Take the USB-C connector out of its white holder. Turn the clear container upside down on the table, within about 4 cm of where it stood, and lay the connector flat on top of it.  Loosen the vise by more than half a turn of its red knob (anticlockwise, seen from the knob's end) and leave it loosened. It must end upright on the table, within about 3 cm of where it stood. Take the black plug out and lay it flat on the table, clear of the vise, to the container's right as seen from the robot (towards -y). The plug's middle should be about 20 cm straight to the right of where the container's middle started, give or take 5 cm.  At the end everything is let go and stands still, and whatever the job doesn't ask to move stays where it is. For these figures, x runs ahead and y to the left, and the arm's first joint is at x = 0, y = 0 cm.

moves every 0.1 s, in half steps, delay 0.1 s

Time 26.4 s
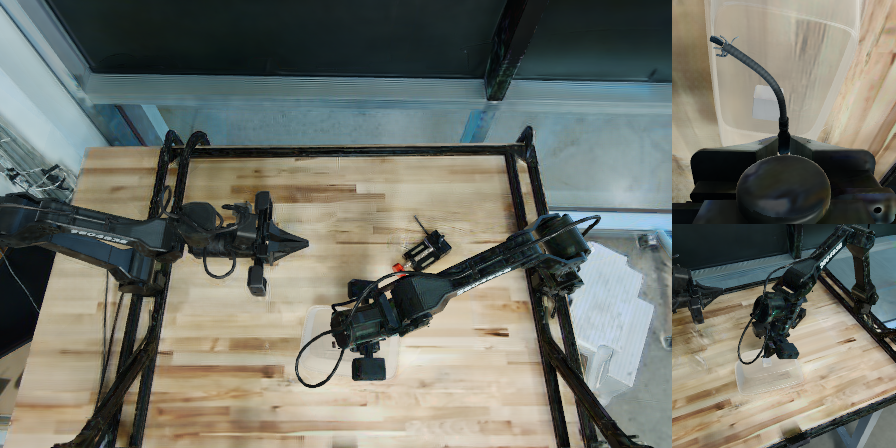C565 R501733291460592501503503400010

R486536504499518498491
R496534500
R498518501500500500521
R500508500500500500521
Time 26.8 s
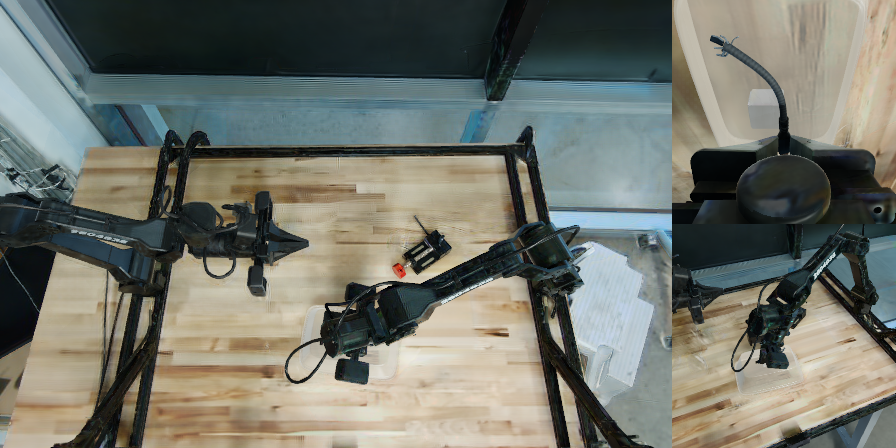C565 R498740292462592506491503400011

R501498497500500500516
R500498500
hold
hold
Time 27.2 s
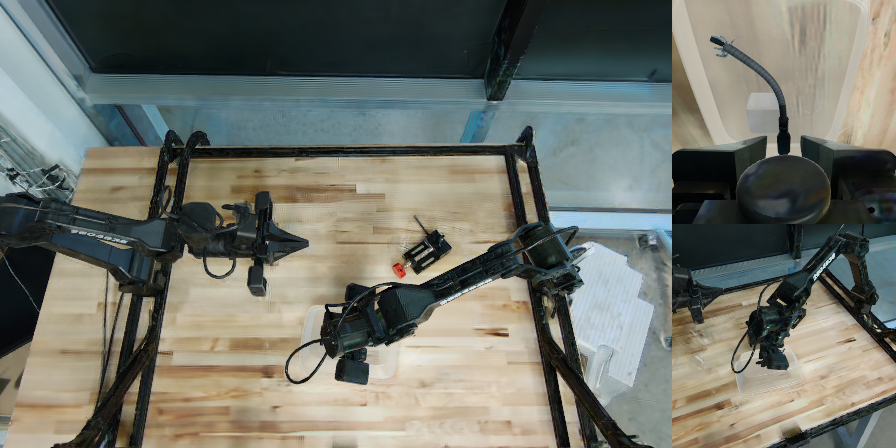C565 R498740292462592506491503400028

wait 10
R503478501
R506456500
R520450516497482497500
R535458531497464493500
R554496562495450489510
